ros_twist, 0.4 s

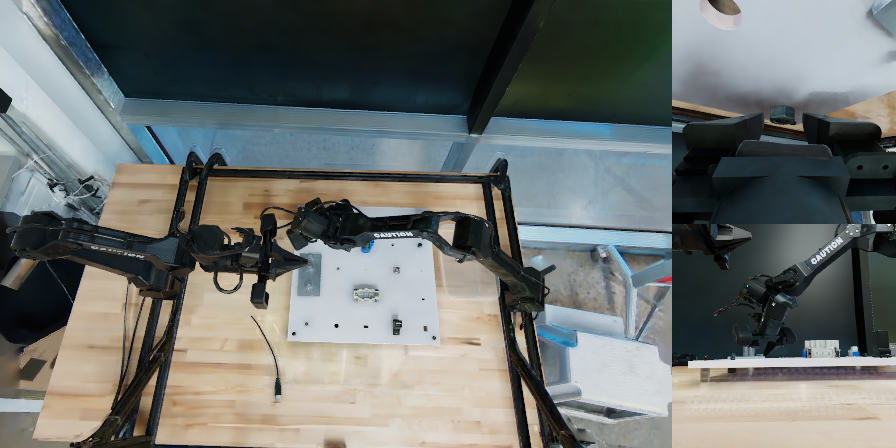R 539 -220 42, 36 -61 -70, 85 53 -3, 38. Camera 476 244 1018, 0 -42 -91, -100 -2 1

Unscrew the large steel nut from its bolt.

twist: {linear: {x: -0.001, y: 0.003, z: -0.010}, angular: {x: 0.00, y: 0.00, z: 0.00}}
gripper: {position: 0.038}
